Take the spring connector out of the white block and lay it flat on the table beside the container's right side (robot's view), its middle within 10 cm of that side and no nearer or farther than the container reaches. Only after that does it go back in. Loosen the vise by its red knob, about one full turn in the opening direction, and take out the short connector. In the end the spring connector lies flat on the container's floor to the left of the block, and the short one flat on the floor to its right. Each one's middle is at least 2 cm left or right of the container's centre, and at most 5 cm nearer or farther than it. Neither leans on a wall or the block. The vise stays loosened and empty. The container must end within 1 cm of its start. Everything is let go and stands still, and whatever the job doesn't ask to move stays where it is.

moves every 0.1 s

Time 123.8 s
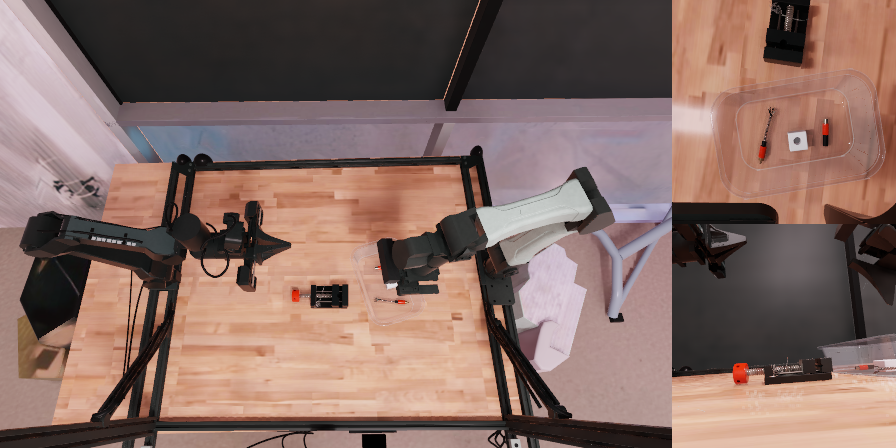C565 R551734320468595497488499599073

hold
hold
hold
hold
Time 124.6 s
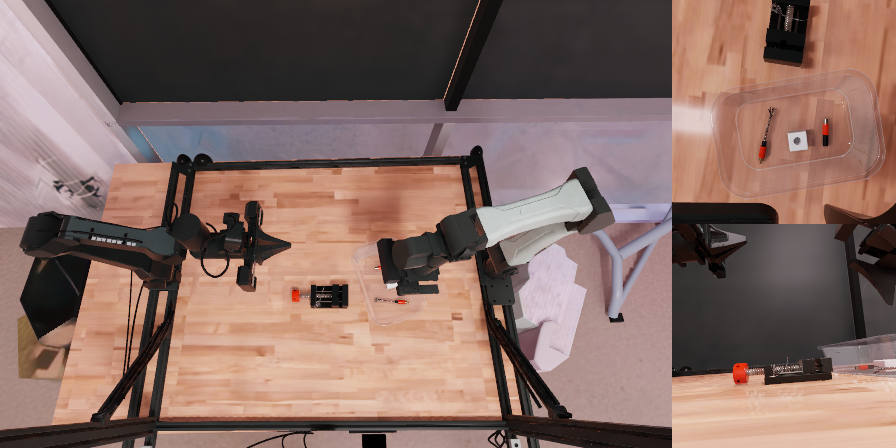C565 R551734320468595497488499599073

done
